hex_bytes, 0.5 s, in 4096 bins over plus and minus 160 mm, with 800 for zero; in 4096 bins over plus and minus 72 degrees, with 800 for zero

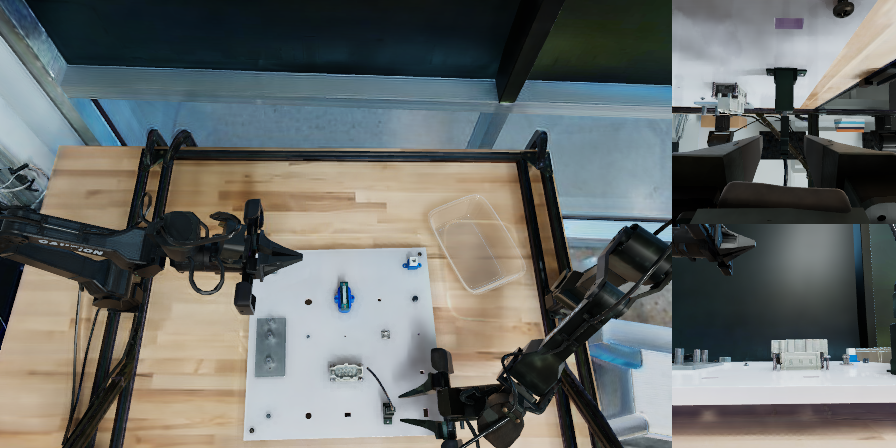R 130 945 84, -91 42 -3, 3 1 -100, 35. Camera 1044, 0 90 43, 100 -1 0

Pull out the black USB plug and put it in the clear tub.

7F98048A880B810804943
